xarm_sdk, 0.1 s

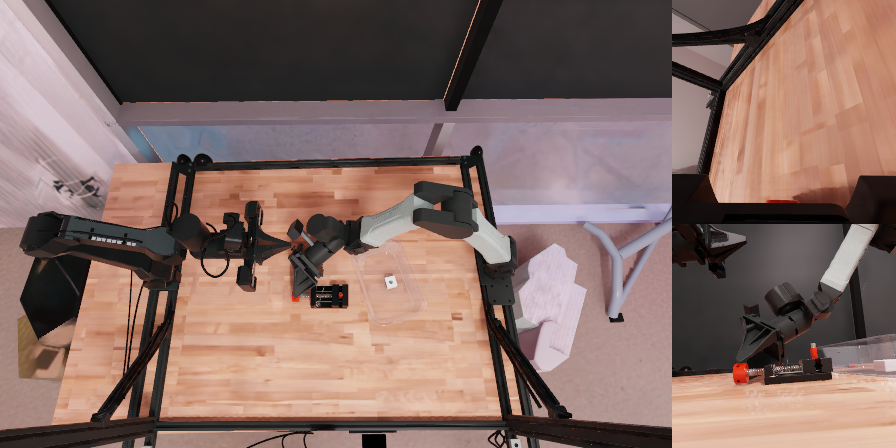R 538 56 26, 76 50 -42, -1 -63 -78, 38. Camera 447 323 1062, -1 -41 -91, -100 1 1
arm.set_servo_cartesian([538.0, 56.3, 26.4, -118.2, -28.2, -42.6])
arm.set_gripper_position(441)

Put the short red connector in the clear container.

arm.set_servo_cartesian([537.8, 55.4, 26.8, -118.1, -27.2, -43.1])
arm.set_gripper_position(501)
